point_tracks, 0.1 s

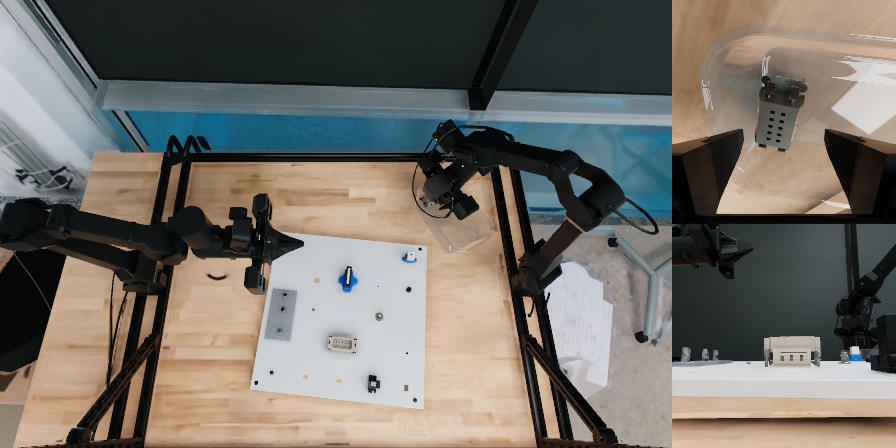R 260 -71 1114, -25 40 88, 53 82 -22, 60. Camera 1033, 0 -42 -91
0: (458.4, 173.8, 1.009)
1: (426.4, 184.8, 1.123)
2: (444.2, 209.5, 1.105)

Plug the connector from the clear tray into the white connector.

0: (457.8, 175.2, 1.014)
1: (426.0, 186.0, 1.129)
2: (443.5, 210.4, 1.111)
